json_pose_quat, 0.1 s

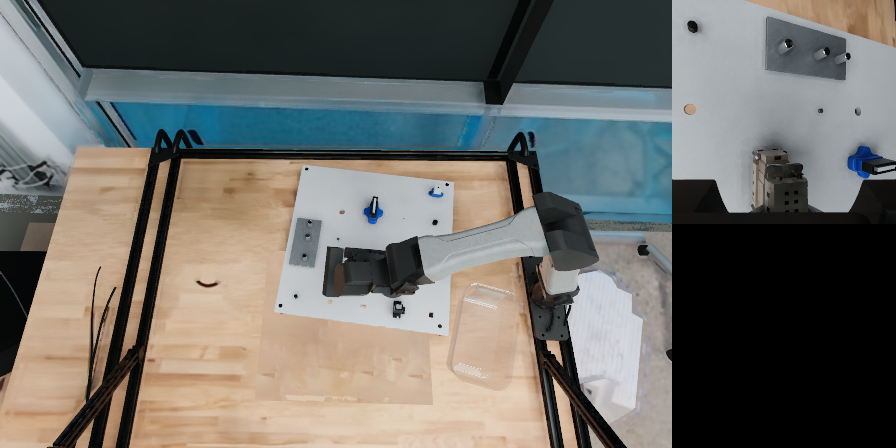R 385 -32 89, 31 -44 -84, -8 -90 44, 32. Camera 458 308 1039, 1 -42 -91, -100 -2 0
{"arm": {"position": [0.385, -0.032, 0.089], "rotation": [0.229, 0.960, -0.005, 0.163], "gripper": 0.032}}

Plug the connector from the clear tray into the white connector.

{"arm": {"position": [0.392, -0.030, 0.075], "rotation": [0.163, 0.964, -0.017, 0.210], "gripper": 0.000}}
